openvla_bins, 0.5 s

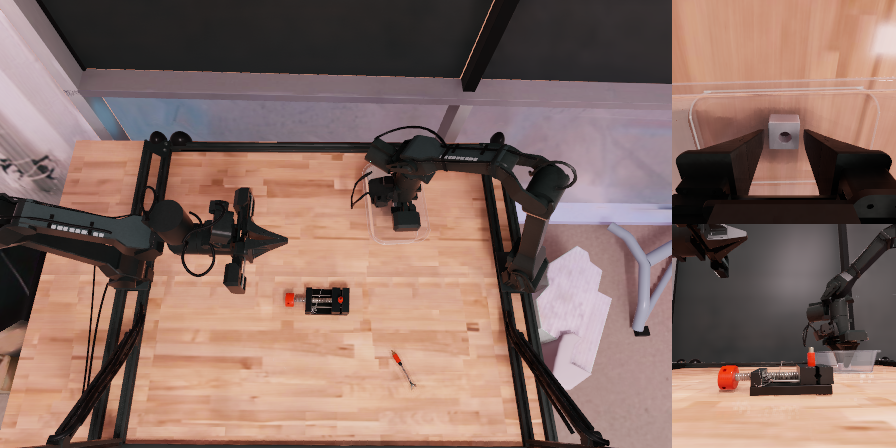R 159 -44 1133, -3 39 92, 4 92 -39, 39. Camera 1037, 4 -39 -92

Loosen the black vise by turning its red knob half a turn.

100 140 66 143 114 133 154
